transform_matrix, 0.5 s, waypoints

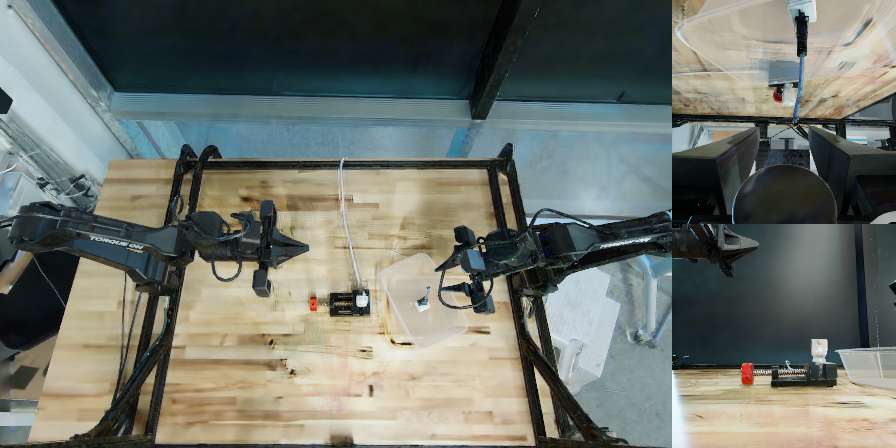R 244 28 154, 77 9 -63, -11 99 0, 40. Camera 469 304 1018, 1 -43 -90, -100 -1 -1
matrix: -0.626 -0.115 0.771 0.244 -0.076 0.993 0.086 0.028 -0.776 -0.005 -0.631 0.154; gripper: 0.040

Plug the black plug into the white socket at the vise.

matrix: -0.750 -0.165 0.641 0.221 -0.129 0.986 0.103 0.040 -0.649 -0.005 -0.761 0.109; gripper: 0.036
